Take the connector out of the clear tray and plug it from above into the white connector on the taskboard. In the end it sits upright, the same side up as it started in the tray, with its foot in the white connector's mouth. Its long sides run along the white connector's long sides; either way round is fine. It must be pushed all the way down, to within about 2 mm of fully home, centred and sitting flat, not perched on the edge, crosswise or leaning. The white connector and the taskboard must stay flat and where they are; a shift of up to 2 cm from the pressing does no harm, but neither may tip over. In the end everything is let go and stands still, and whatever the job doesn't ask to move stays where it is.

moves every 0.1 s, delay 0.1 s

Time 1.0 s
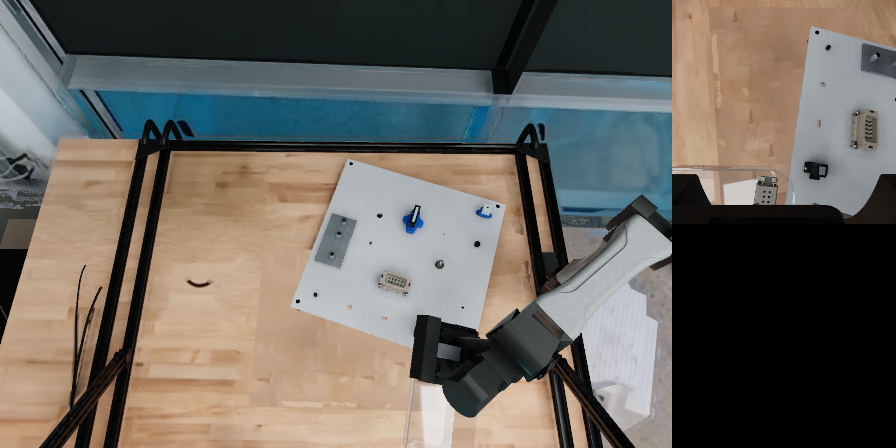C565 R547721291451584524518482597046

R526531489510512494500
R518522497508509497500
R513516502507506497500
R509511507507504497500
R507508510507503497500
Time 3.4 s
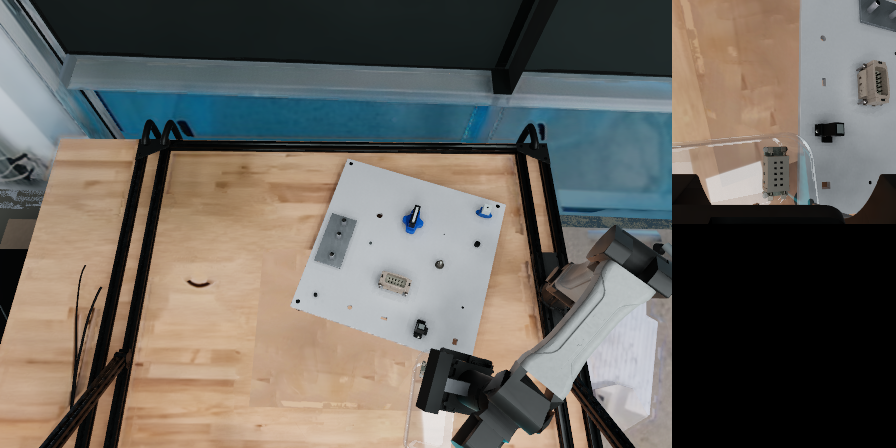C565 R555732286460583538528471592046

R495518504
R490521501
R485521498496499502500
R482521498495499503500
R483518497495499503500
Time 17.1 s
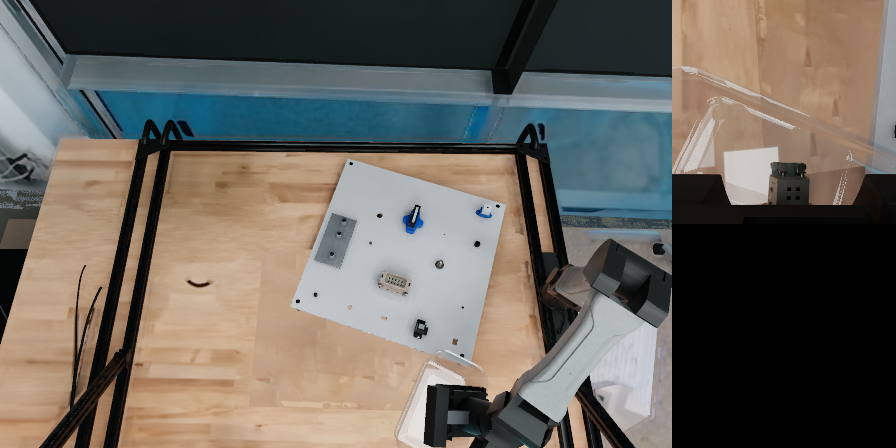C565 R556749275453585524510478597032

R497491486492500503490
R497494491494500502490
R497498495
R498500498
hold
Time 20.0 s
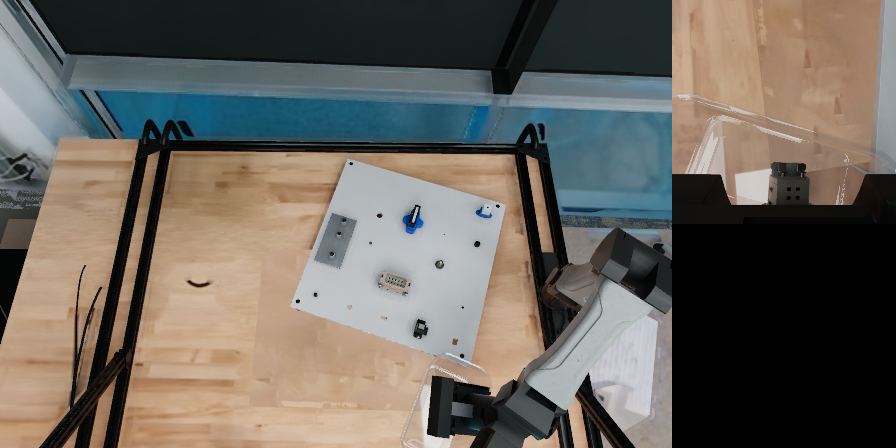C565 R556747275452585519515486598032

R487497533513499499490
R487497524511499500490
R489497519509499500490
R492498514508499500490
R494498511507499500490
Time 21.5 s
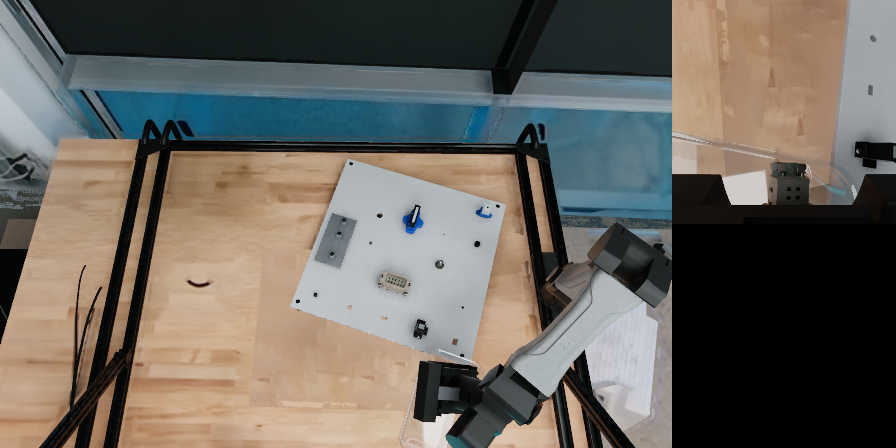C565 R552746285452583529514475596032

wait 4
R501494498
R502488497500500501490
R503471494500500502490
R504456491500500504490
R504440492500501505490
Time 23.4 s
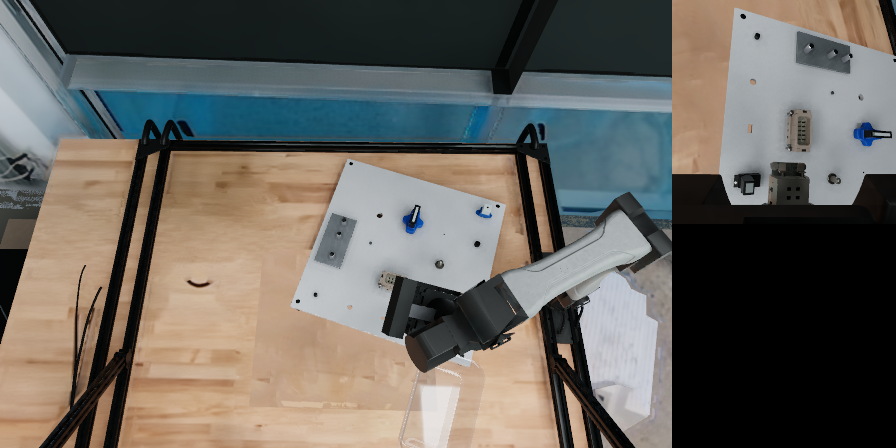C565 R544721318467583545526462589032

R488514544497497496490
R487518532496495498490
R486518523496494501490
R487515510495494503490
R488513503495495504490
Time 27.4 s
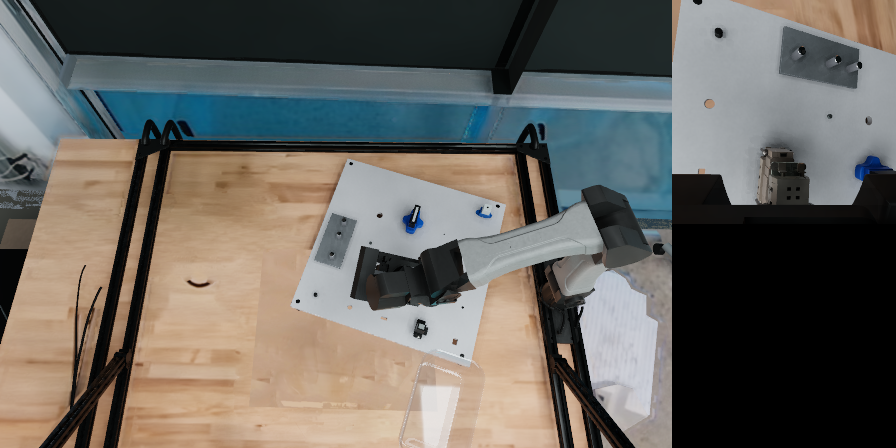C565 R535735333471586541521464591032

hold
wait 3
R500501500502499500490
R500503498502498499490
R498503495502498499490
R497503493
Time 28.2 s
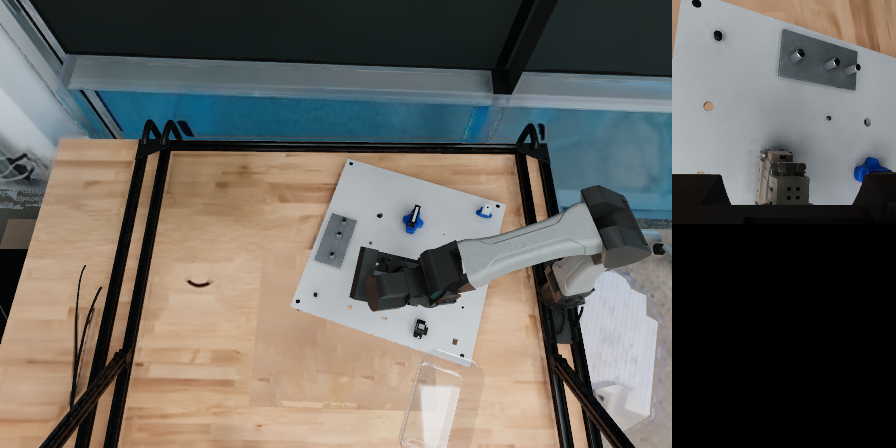C565 R534735333470586542521463590032

R496503493
R494504493
R492505494
R491506495497499499490
R493507496495499502490
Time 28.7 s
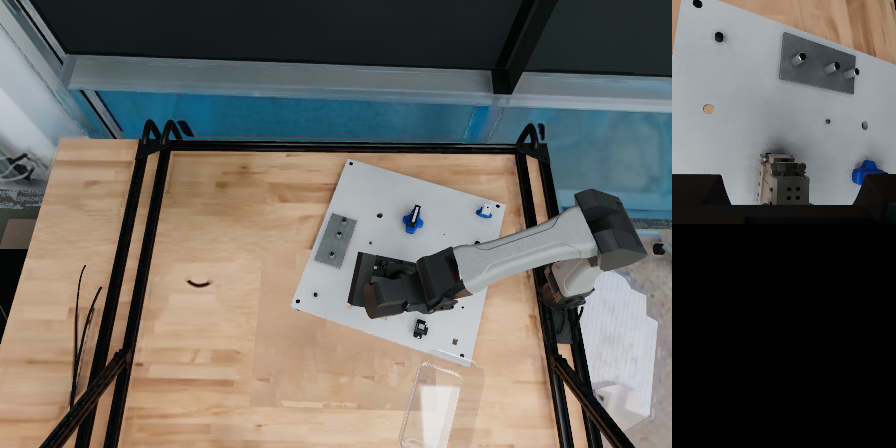C565 R533736333470584545521459589032

R496506497492499505490
R497505496490498509490
R499505497488498511490
R500506499488497511490
R502506499489497510490
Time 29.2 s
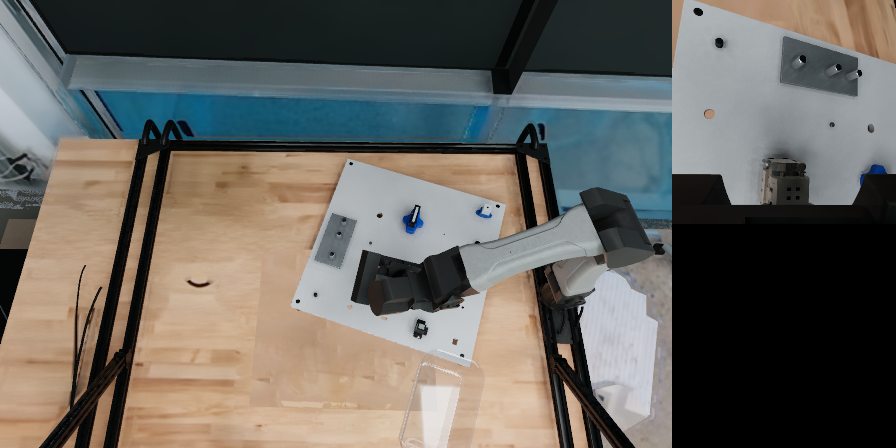C565 R533738333464583543524464590032

R502506499491497506490
R502505500493497503490
R502505500495497500490
R502505500496497499490
R502505499496497499490
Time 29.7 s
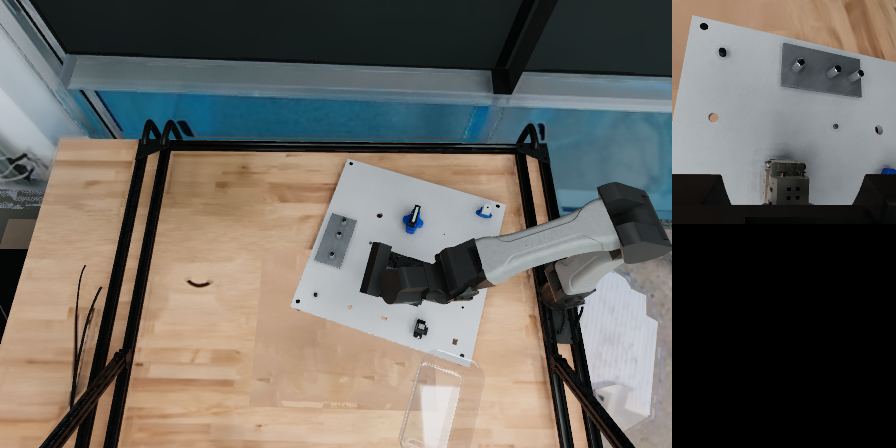C565 R533738333457582538526472592032

R502505499497497499490
R502505500497497499490
R502505500497498499490
R502505499497498499490
R502505499497498499490
R502505499497498499490
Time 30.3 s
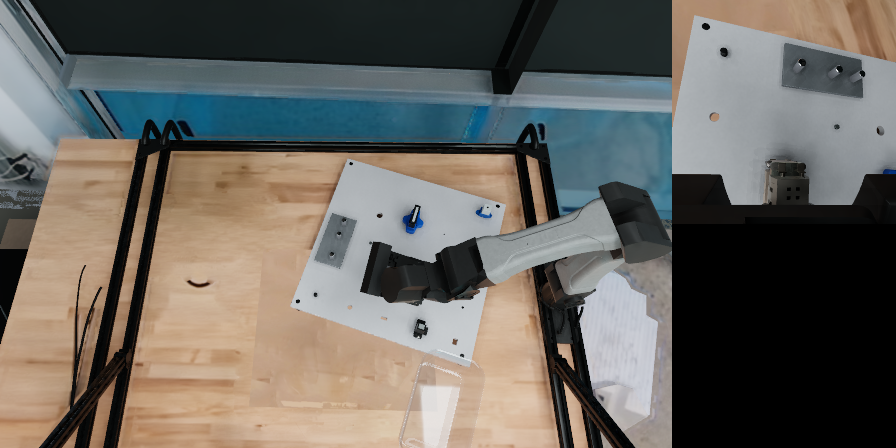C565 R533738333456582537526472593032

R502504500497498499490
R502505500498498498490
R502504500498498498490
R502504500498498498490
R502504499498498499490
R502504500
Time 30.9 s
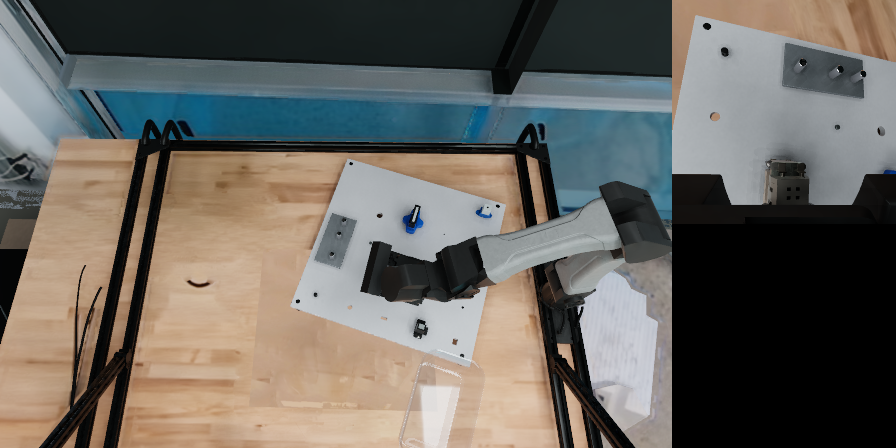C565 R533738333456582536525473593032

R502504500
R502504500
R502504500
R502504500498499498525
R502504500498499498525
R502504500499499498524
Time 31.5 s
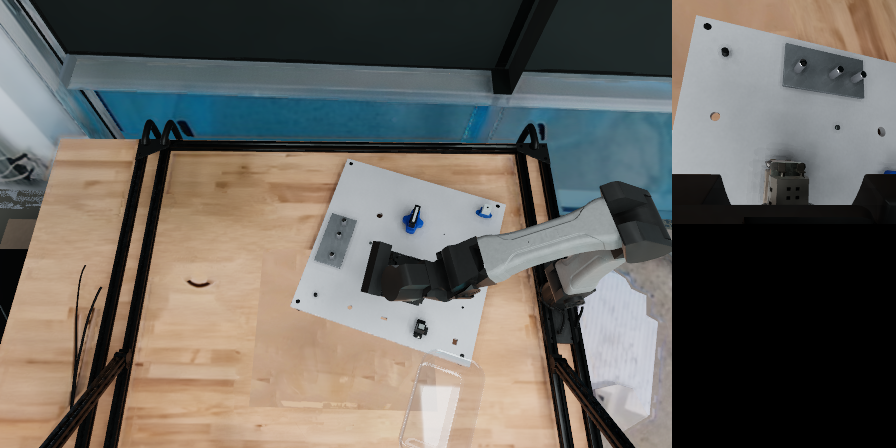C565 R533739333456583535525473593042

R501502498
R500501498
R500500498
hold
hold
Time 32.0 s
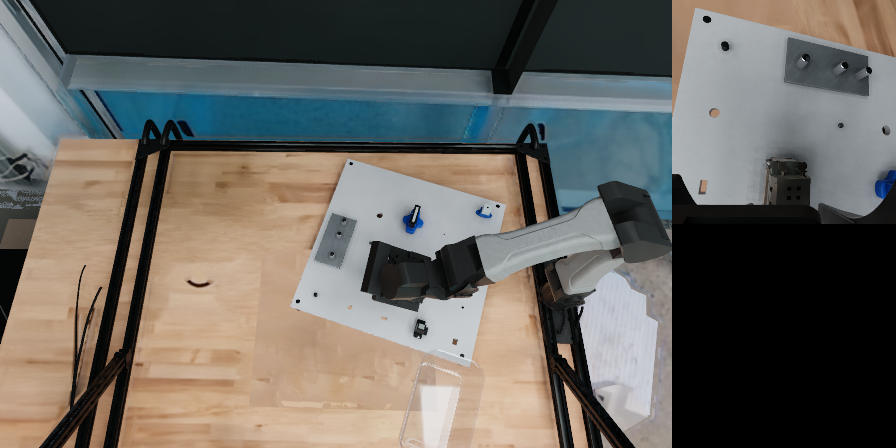C565 R534740333457584534524474594056

R501493497
R502486496
R506473492
R510460490
R515453487
R521451488
R524457492500503501500
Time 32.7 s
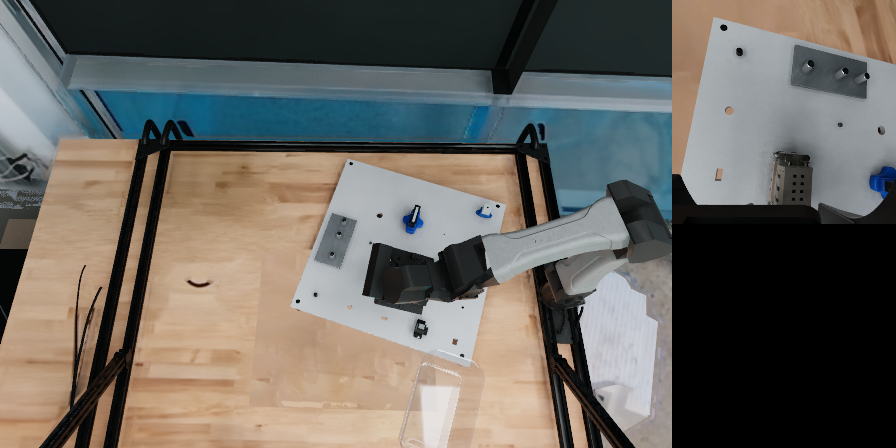C565 R534732330457584532521474594056

R523465496501504500500
R518475501502504500500
R514482503502504500500
R510484505502504501500
R507484505502503502500
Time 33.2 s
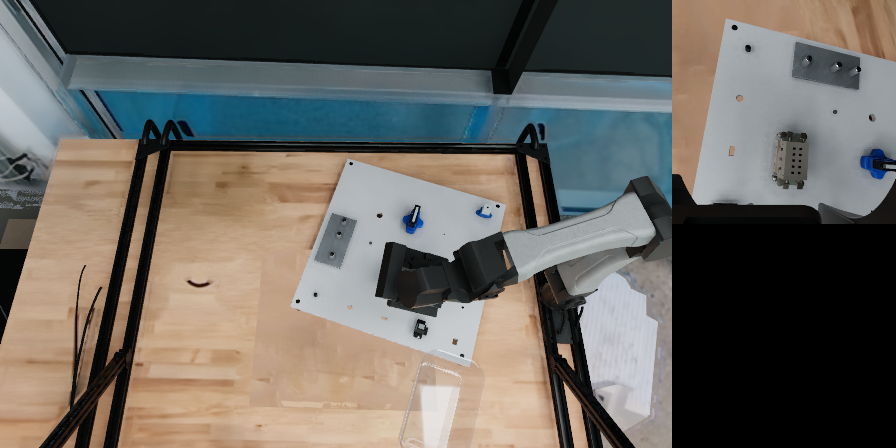C565 R539726327458585531521476595056

R505483504502503503500
R504483504502503504500
R502485503502503504500
R501490502502502503500
R501496502
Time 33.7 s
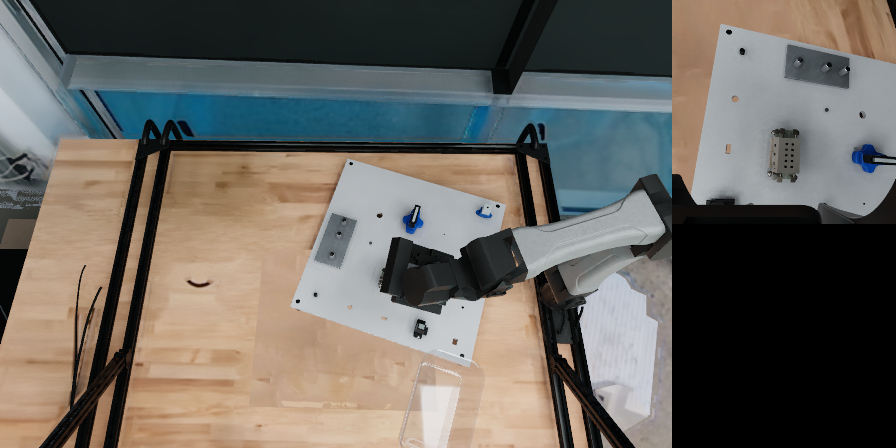C565 R540722328457584533524475594056

hold
hold
hold
hold
hold
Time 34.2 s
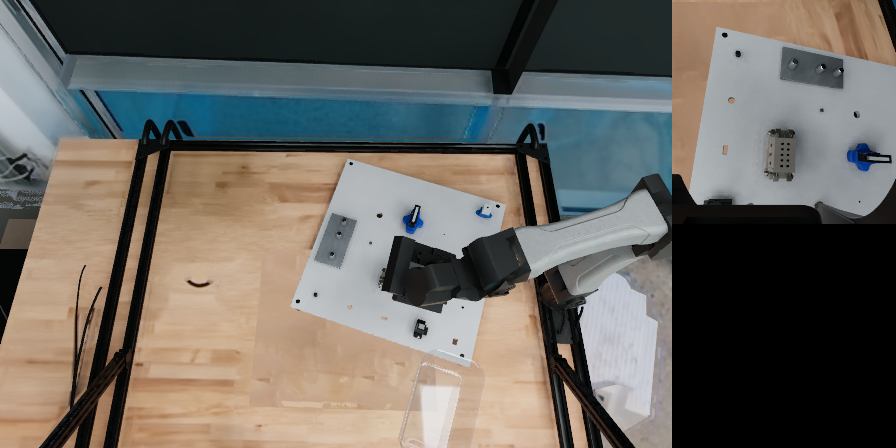C565 R541722328457583535525474593056

hold
hold
hold
hold
hold
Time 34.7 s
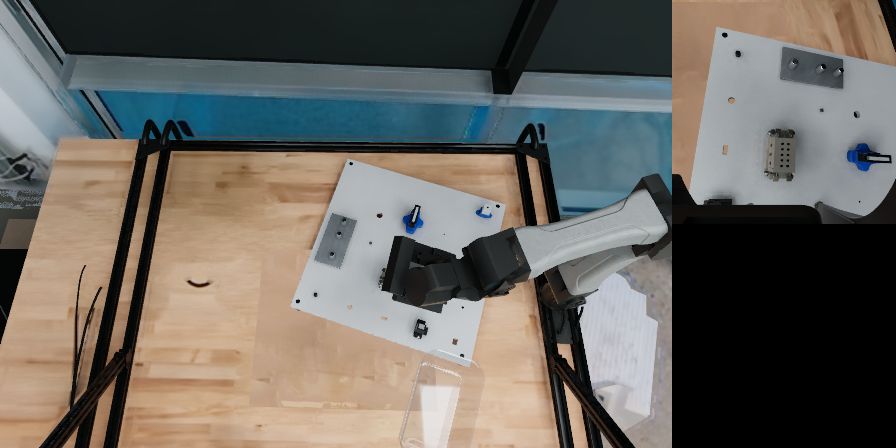C565 R541722328457583535525474593056

hold
hold
hold
hold
hold
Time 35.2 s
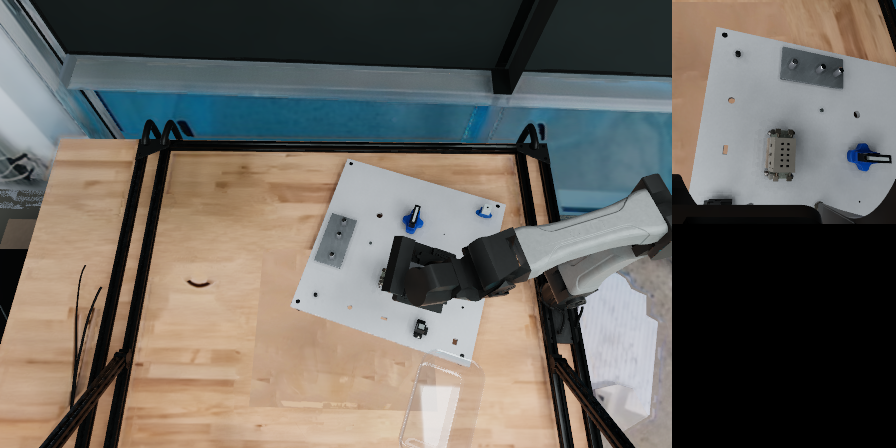C565 R541722328457583535525474593056

done
